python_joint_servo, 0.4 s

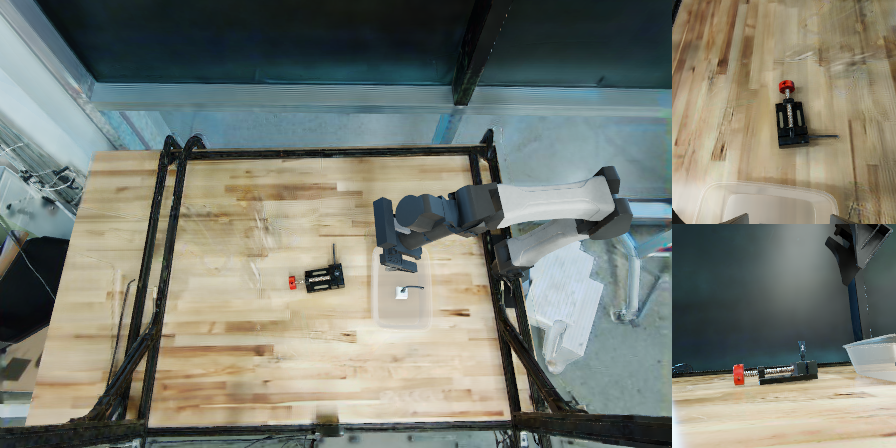R joints 2 74 70 -46 -1 1, 321 16 201, 65 4 -76, 3 -100 -2, 67. Camera 437 315 1067, 0 -39 -92, -100 1 0
arm.servo_j([0.042, 1.292, 1.230, -0.799, -0.010, 0.023])
arm.gripper.move(0.067)

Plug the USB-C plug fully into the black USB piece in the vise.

arm.servo_j([0.115, 1.432, 1.248, -0.949, 0.028, 0.089])
arm.gripper.move(0.059)
